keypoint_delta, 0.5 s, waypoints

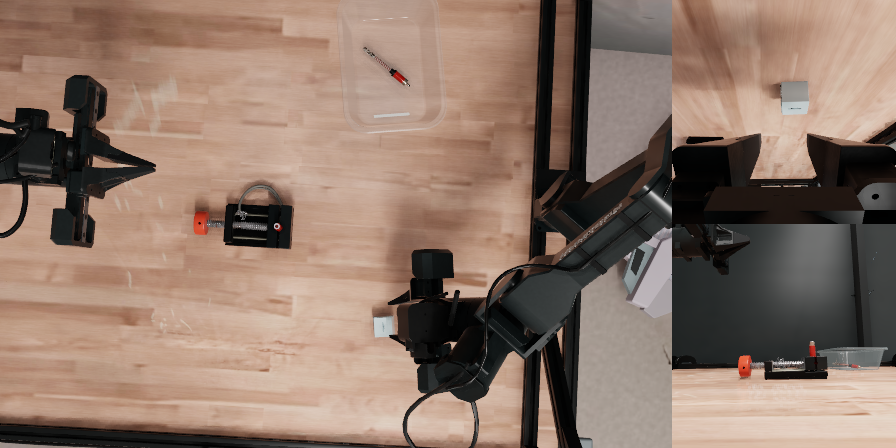R 83 988 -60, -67 74 -4, 4 -2 -100, 41. Camera 1054, 0 100 8, 100 0 0

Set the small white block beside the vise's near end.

R501505489496497503498497494
